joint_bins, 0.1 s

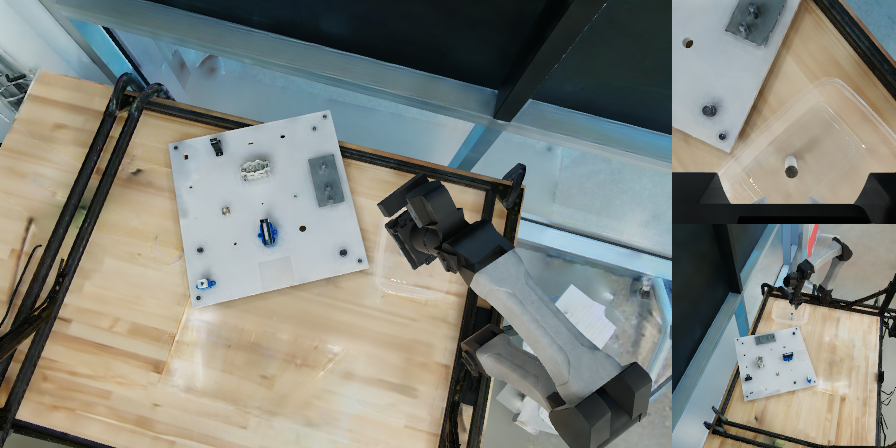R joints -43 71 56 -51 -3 -5, 182 -163 117, 33 -24 -91, -61 -79 -1, 37. Camera 292 34 945, 6 -24 -97, -97 -26 0

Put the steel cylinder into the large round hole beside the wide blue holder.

128 128 128 128 128 128 126
